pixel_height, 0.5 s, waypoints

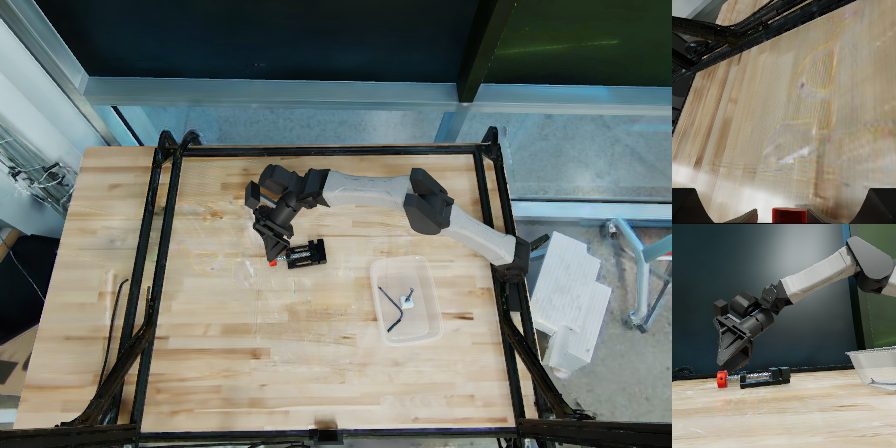R -158 1028 367, -62 57 -54, -15 58 80, 42. Camera 1072, 0 92 40, 100 0 0

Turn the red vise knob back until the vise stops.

R273256029490501498499
